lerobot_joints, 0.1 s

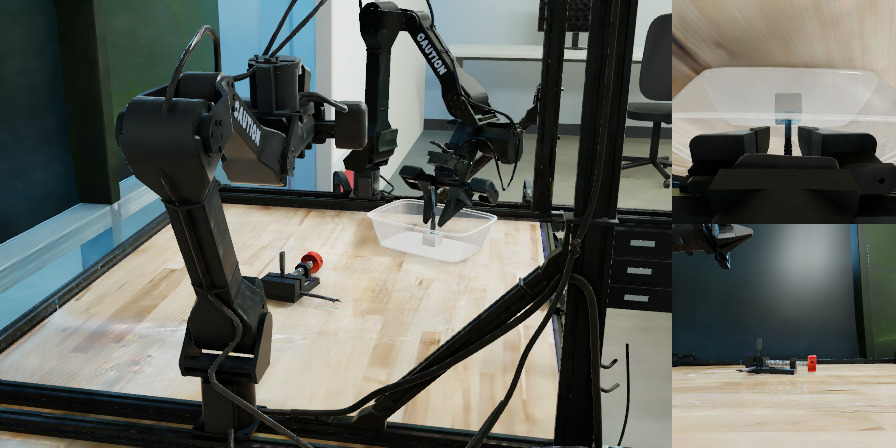R joints 61 93 43 -39 41 86, 214 159 46, 58 -29 -76, 43 90 -1, 25. Camera 1664 246 489, -94 -17 -30, -18 98 0
{"j1.pos": 61.2, "j2.pos": 92.8, "j3.pos": 43.1, "j4.pos": -38.8, "j5.pos": 40.5, "j6.pos": 85.7, "grip.pos": 32}

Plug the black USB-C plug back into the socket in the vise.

{"j1.pos": 60.2, "j2.pos": 92.9, "j3.pos": 42.7, "j4.pos": -37.4, "j5.pos": 40.6, "j6.pos": 84.5, "grip.pos": 21}
